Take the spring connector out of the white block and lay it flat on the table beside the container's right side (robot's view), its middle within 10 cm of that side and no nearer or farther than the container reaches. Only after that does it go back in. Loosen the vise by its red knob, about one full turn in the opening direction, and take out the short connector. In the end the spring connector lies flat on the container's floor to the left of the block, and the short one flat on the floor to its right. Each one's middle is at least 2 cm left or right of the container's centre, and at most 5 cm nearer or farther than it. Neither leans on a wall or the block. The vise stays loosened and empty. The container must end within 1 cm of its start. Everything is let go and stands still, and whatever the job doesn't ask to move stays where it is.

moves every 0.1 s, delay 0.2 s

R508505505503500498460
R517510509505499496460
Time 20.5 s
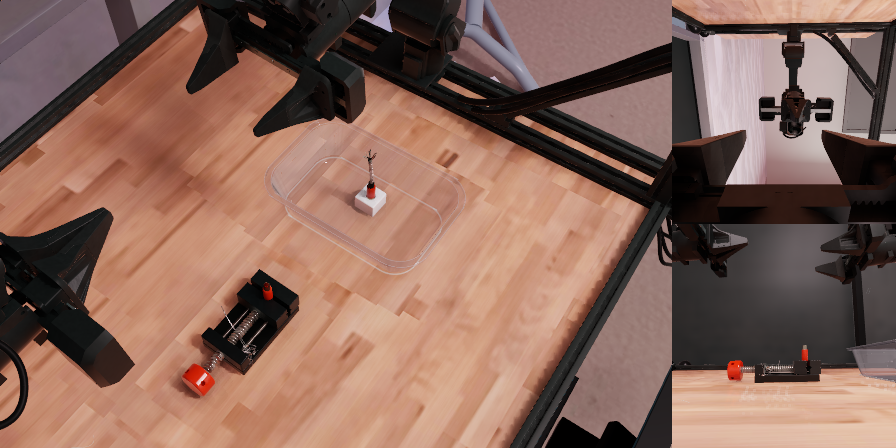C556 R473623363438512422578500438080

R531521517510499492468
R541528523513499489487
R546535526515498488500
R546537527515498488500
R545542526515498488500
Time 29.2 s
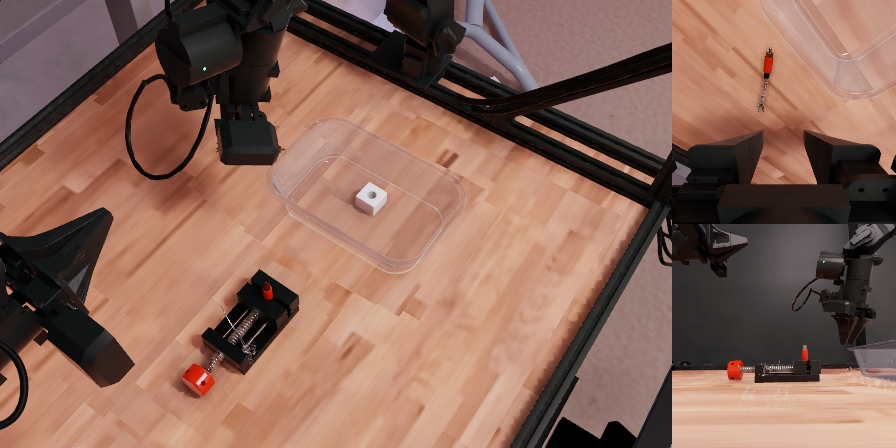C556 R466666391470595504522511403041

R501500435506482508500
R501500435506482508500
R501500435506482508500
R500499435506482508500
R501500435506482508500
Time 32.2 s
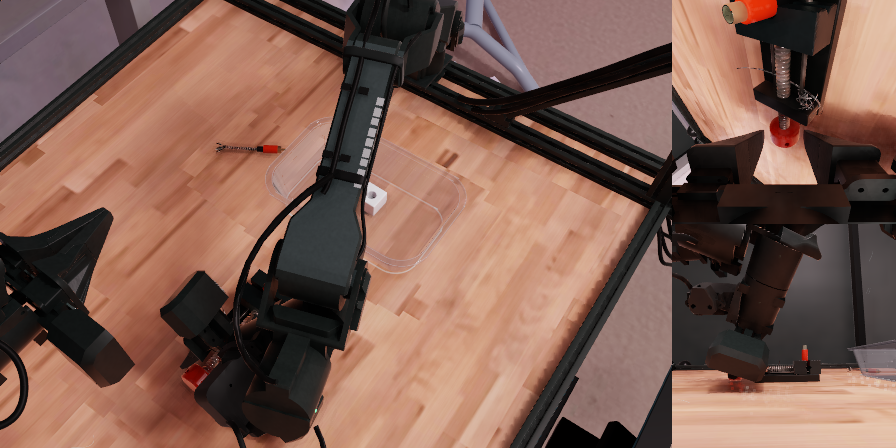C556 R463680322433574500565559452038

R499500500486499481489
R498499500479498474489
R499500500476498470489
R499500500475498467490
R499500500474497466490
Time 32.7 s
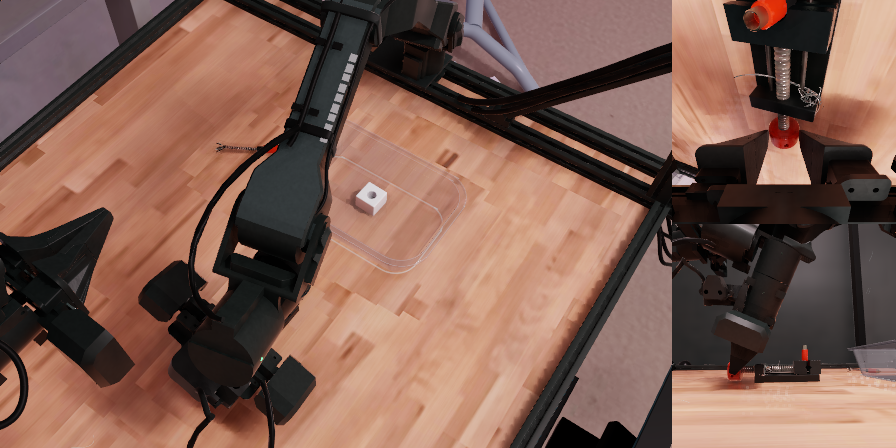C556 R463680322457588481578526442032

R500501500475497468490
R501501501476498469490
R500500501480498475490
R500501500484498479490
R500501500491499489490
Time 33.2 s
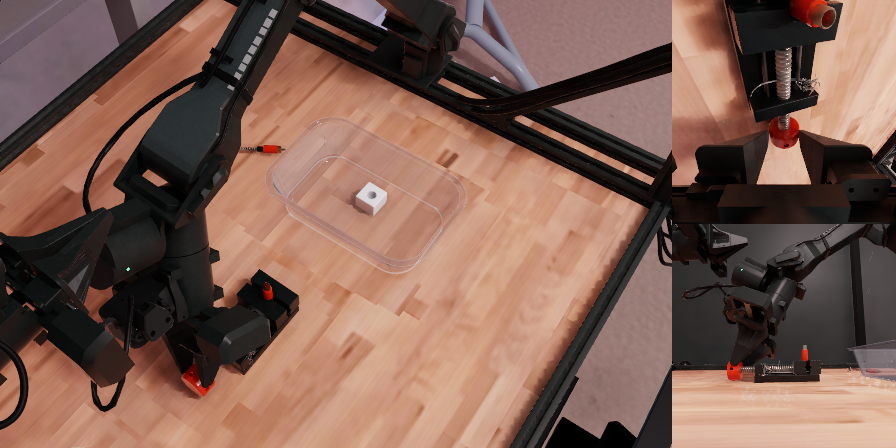C556 R463679322508582443572456446032

R500501500497500497490
hold
hold
hold
hold
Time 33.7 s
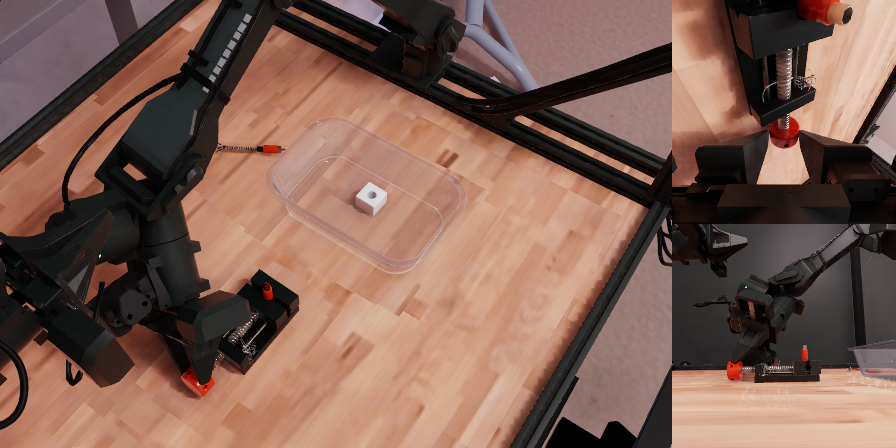C556 R463679322519573435565441452032

R499499500506500507514
R498498500512501515511
R499499499520502525508
R500499500524503531500
R501500500527503535500
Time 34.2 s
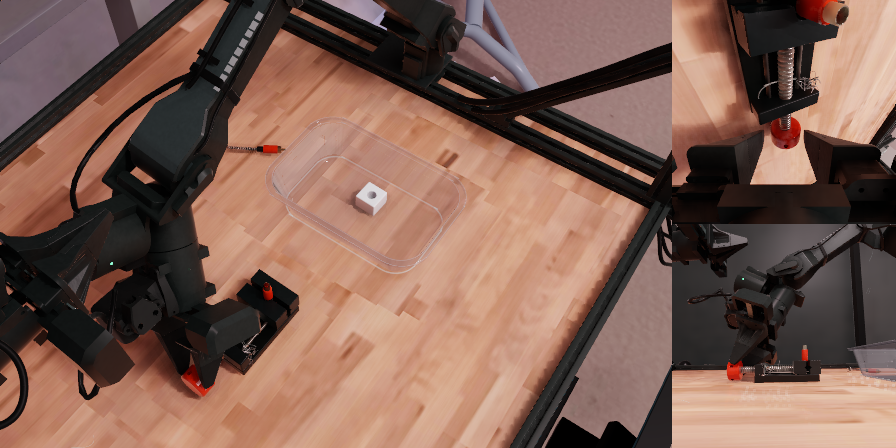C556 R462680322508582444572456446042

R500500501528503536500
R500499500527502535500
R500498500526502534500
R499500501521502527500
R499499502517502522500
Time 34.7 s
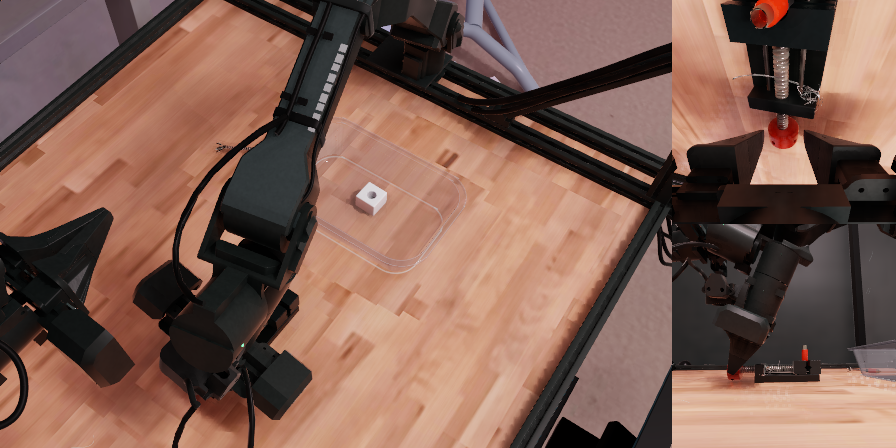C556 R463680321453587484577531443042

R499500502509501512500
R499499500503501505500
hold
hold
hold
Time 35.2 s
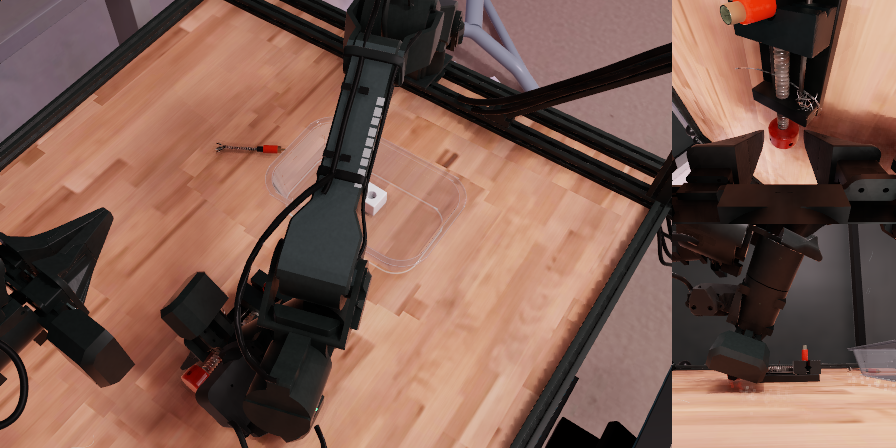C556 R463680321432574500565559452042

hold
R500501501499500498479
R500501501498500497479
R499500500492499489487
R499500500486498482489
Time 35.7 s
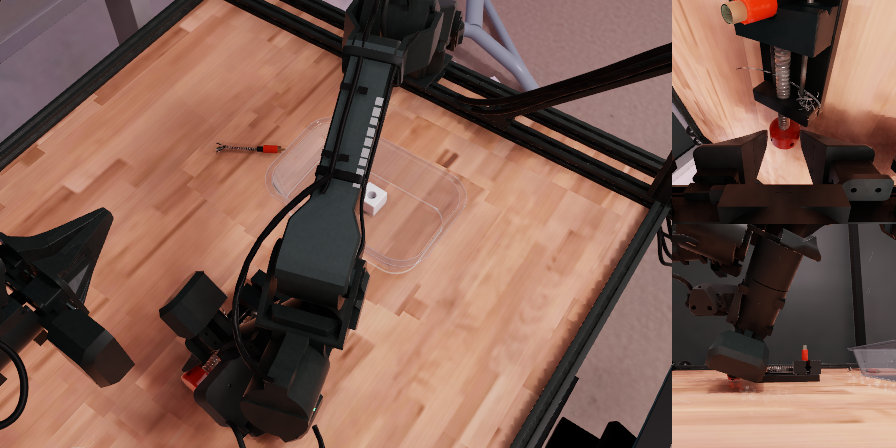C556 R463680322433574499565558452033

R499499500479498474489
R499499500476498469489
R499500500474498467490
R500500500474497467490
R500500500475497468490
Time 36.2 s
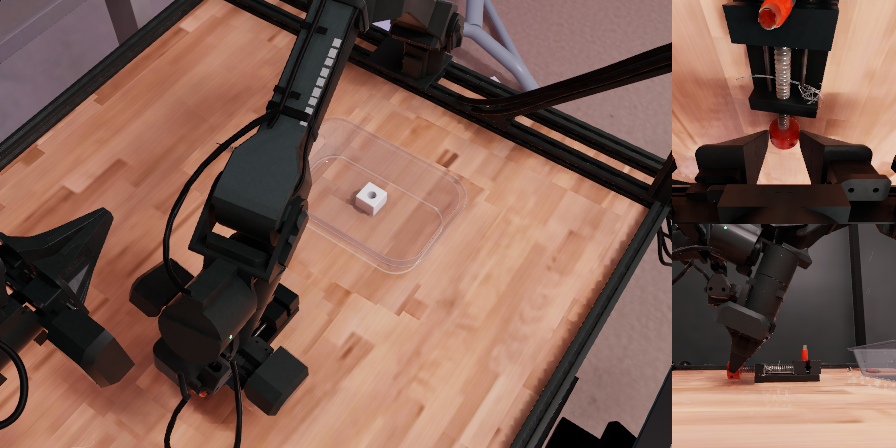C556 R463680322468591474580511441032

R500500501476497468490
R500500501480498474490
R500500500483498479490
R501500500491499490490
R500500500497500497490
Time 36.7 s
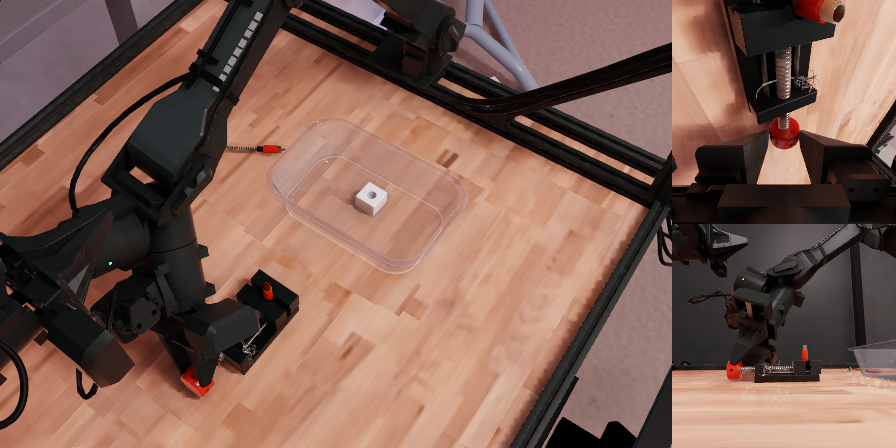C556 R463679322514578439568447449032

hold
hold
R499499500506500507514
R499498500511501515511
R499499500519502525508
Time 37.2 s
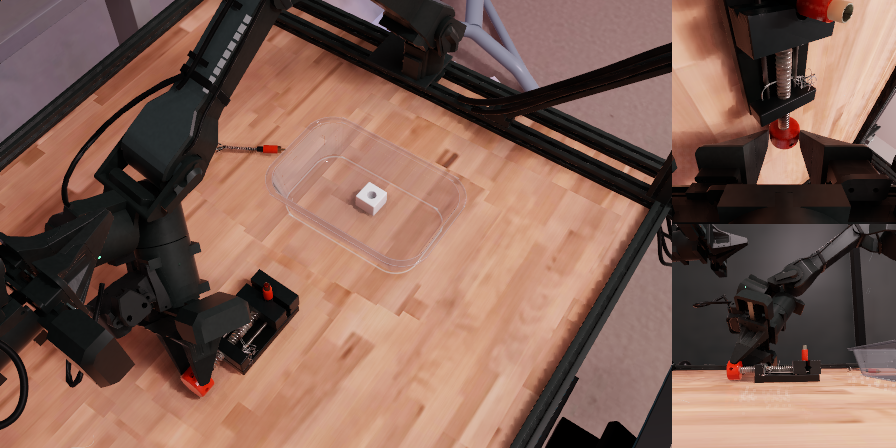C556 R463680322518574436565442451033

R500499499524502531500
R501499499527502535500
R500499500528503536500
R500500501527503535500
R500499501526503534500
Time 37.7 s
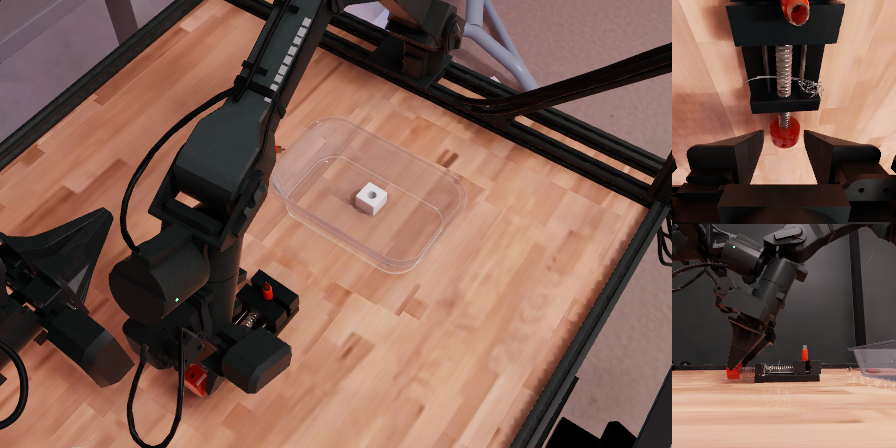C556 R463679321476591467580500440042

R500499501522502528500
R500500501518502522500
R499500501509501512500
R499500501503500504500
hold
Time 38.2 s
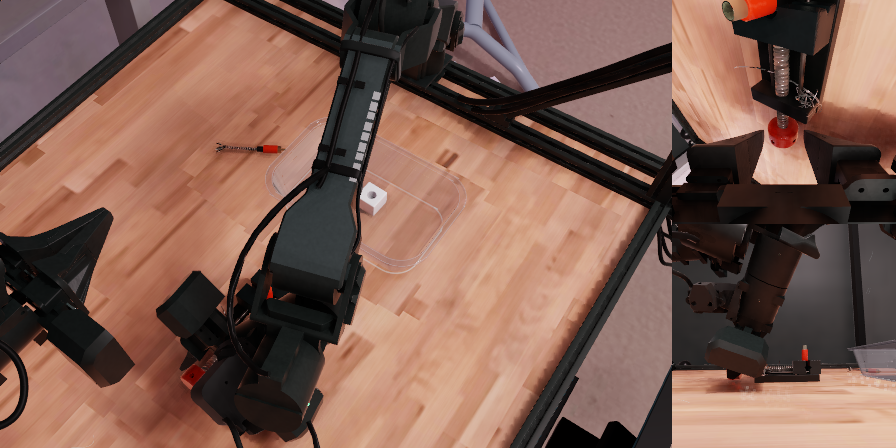C556 R463680321434575499566558451042

hold
hold
R499499500499500499479
R499501501498500498479
R499501501491500489487
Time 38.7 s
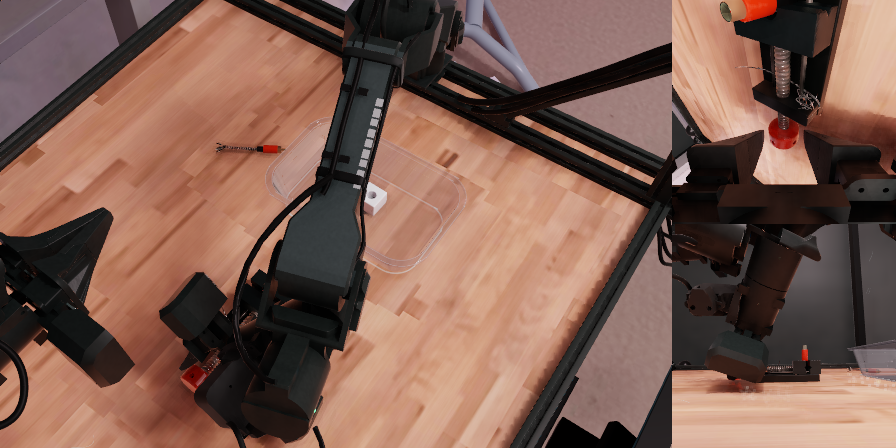C556 R463680321433574500565559452038

R499500500485499481489
R498500501480498473489
R499500500477498470489
R499500500474497467490
R500501500474497467490
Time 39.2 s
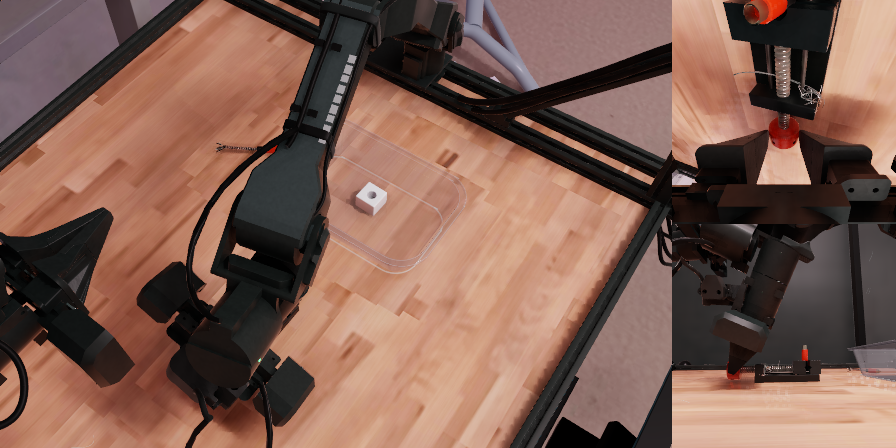C556 R463680321457588481578526442032

R500501501475498467490
R500501501476498469490
R501501500480498474490
R500501501484498479490
R500501500492499489490
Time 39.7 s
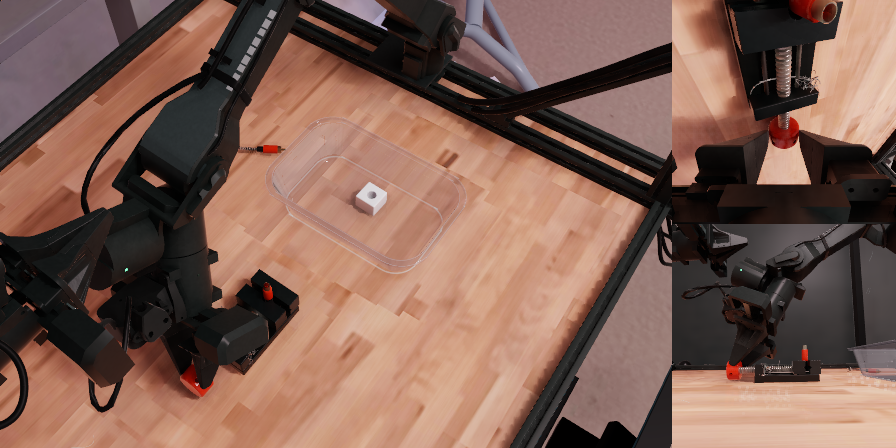C556 R462679322508582443572456446032

R501501500497500496490
hold
R501502501
hold
hold
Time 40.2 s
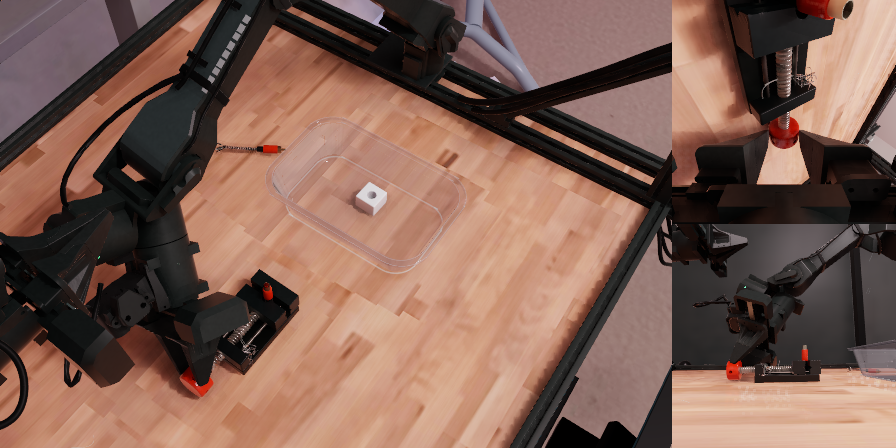C556 R462679322519573435564441452032

R500500500506500507514
R499499500512501515511
R499499499520502525508
R499500499524502531500
R500499499527502535500
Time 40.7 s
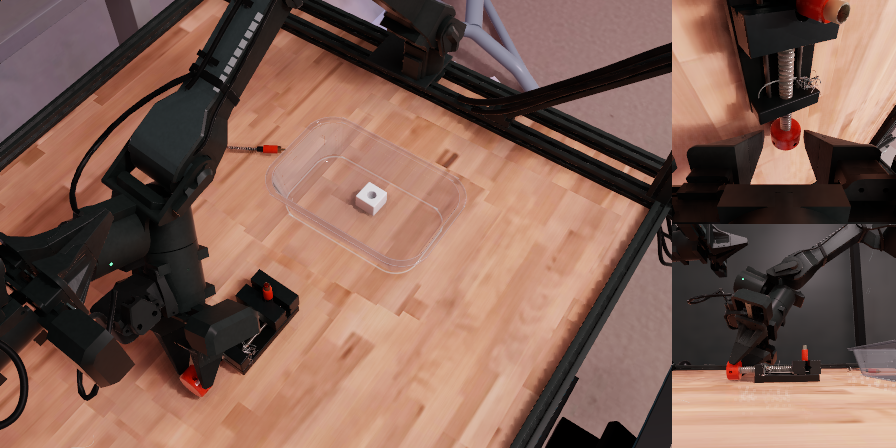C556 R462680322508582444572456446041

R500500500528503536500
R500500501527503535500
R500499501526503534500
R499498501521502528500
R499499501517502523500
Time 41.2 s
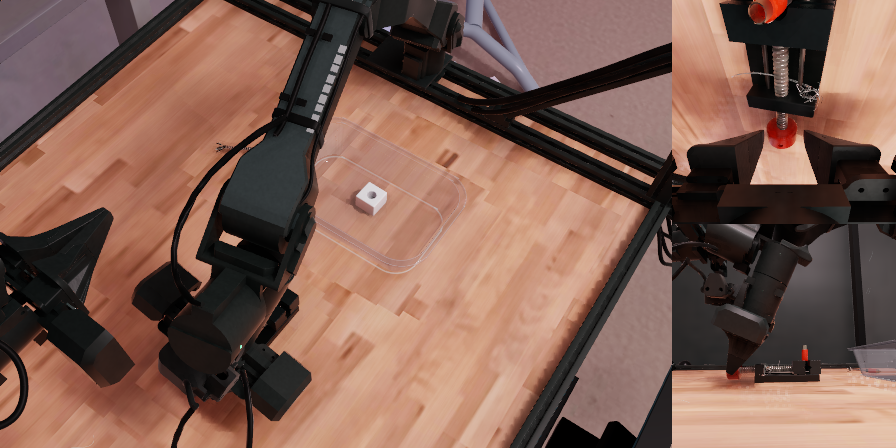C556 R463680321454587484577530443041

R499501501509501512500
R499500500503501504500
hold
hold
hold
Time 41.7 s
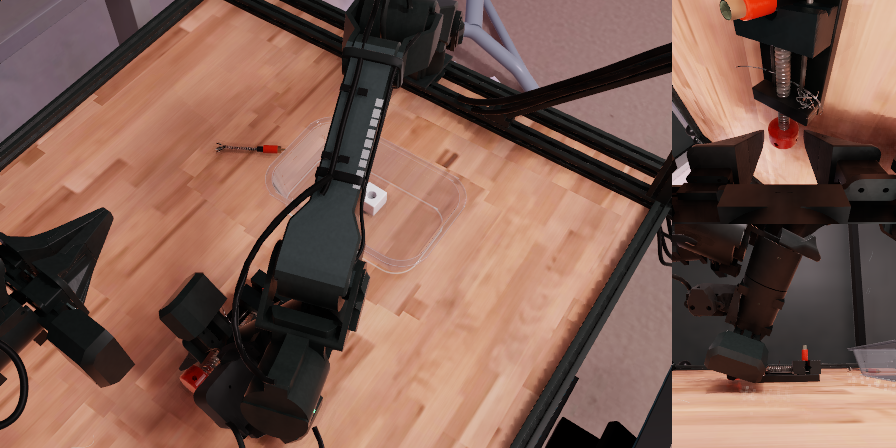C556 R463680321432574500565559452041

hold
R500500500499500499479
R499500500498500498479
R499501501492499489487
R499500500485498481490
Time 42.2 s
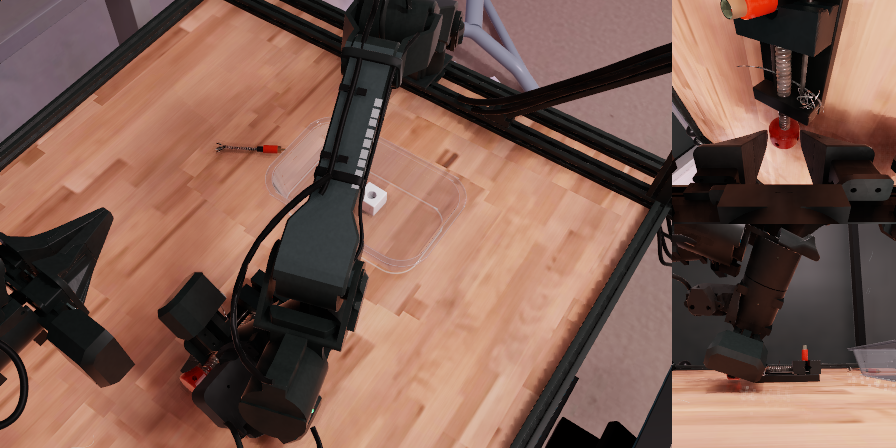C556 R463680321433574500565558451033

R499500500479498473489
R500500500477498470489
R499500500475498468490
R499500501474497467490
R501501501474497467490
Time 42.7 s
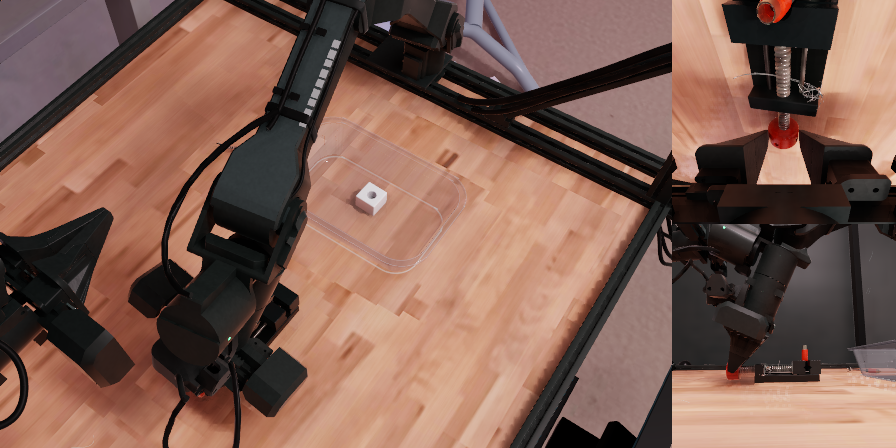C556 R463680321467591474580511441032

R500500500475497468490
R501501500480498474490
R500500501484498479490
R500500500492499490490
R500501500498499497490
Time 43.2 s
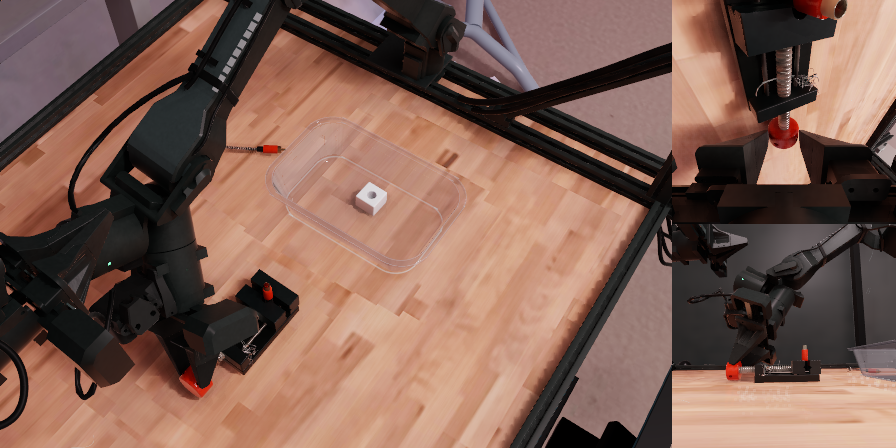C556 R462679321514578438568447449032

hold
hold
R500499500505501507514
R499498500511501515511
R499499500519502525508
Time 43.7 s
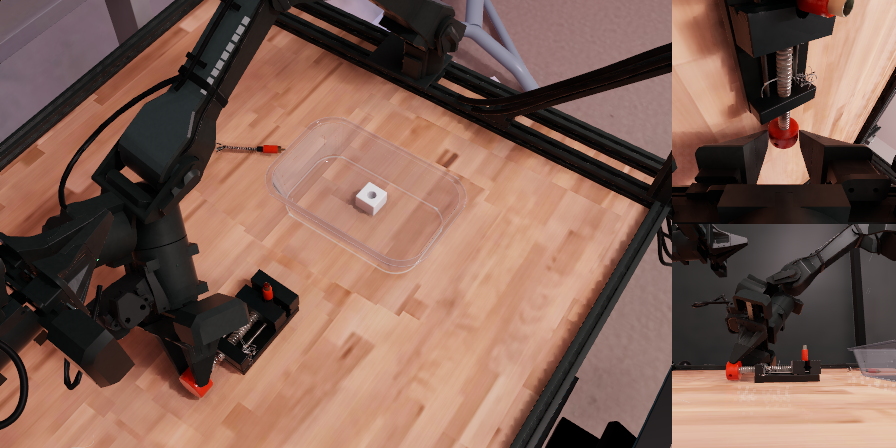C556 R462679321518575436565442451032

R500499499524502531500
R501500499527503535500
R501499500528503536500
R500500501527503535500
R501499501526502533500
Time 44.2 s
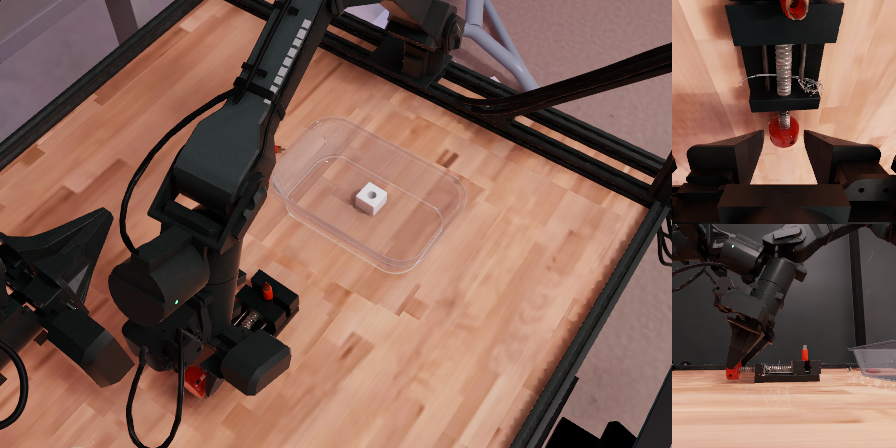C556 R462679321476591467580500440042

R500499501521502527500
R499500501518502522500
R499500501509501512500
R500500501503500504500
hold
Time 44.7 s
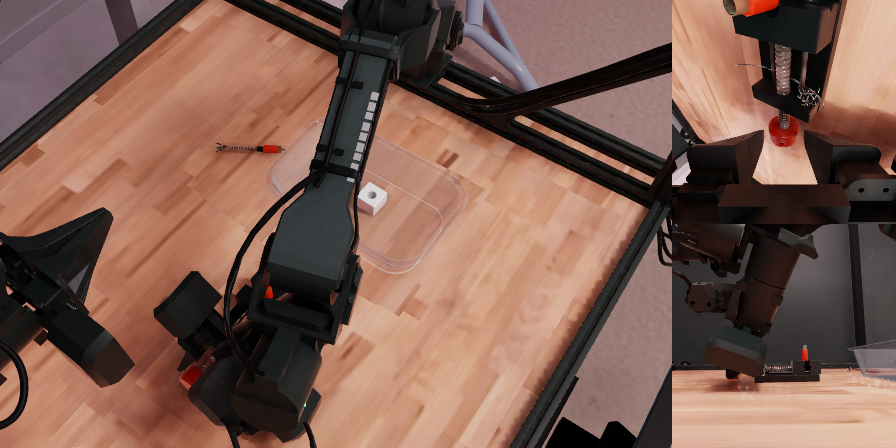C556 R463679321434575499566558451042

hold
hold
hold
R500500500499500499479
R499501500498500498479
R499501500492499489487
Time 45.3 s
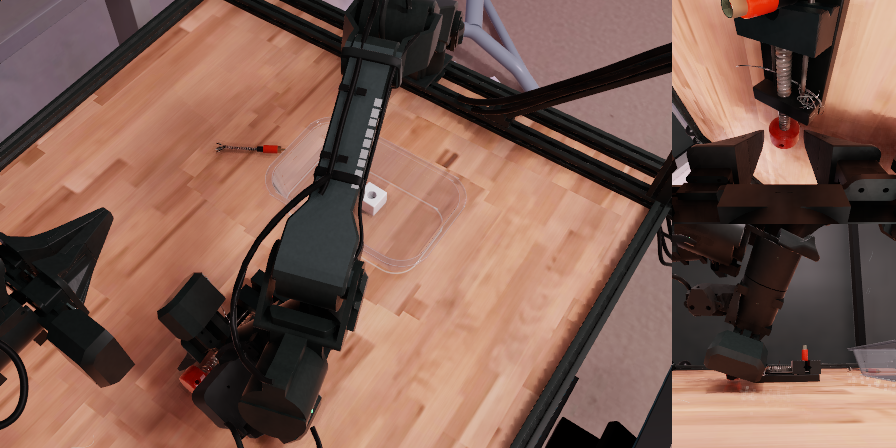C556 R463680321433574500565559452038

R499500500485499481489
R498500500479499474489
R499500500476498470489
R499500500474498467490
R499501500474498466490
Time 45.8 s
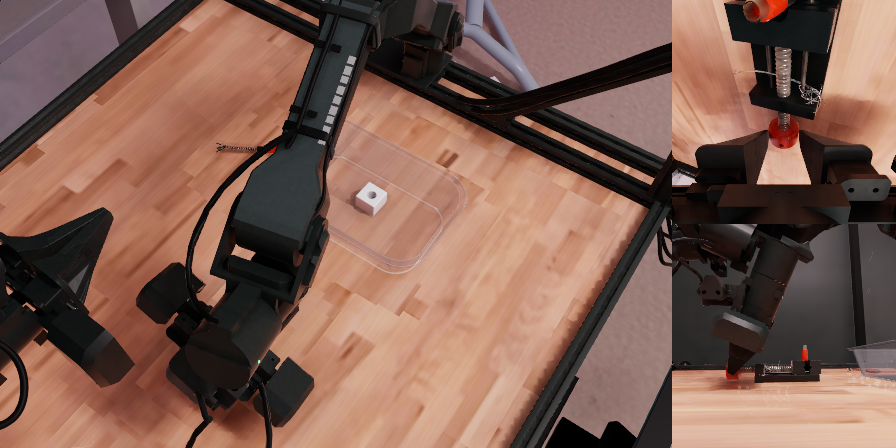C556 R463680321457588481578526443032

R500501500475497468490
R501501500476497468490
R500501500480498474490
R500501501484498479490
R501501500492499489490
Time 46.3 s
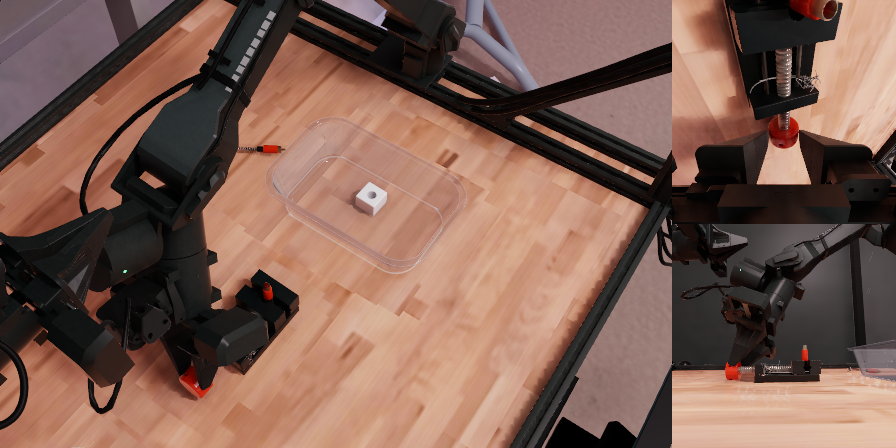C556 R462679321508582443572456446032

R500501500497500496490
hold
hold
hold
hold
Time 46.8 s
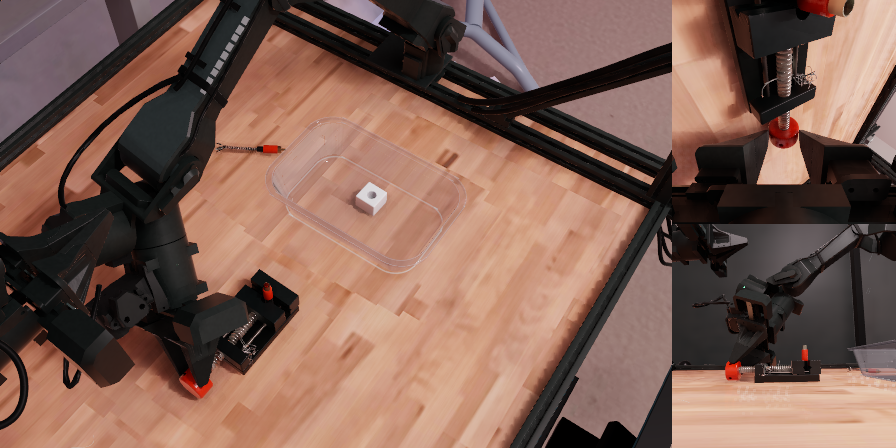C556 R462679321519573435564440452032

R500501500500500500514
R500501500500500500508
R497493505500502503505
R494483511499504507500
R505478521499506516500
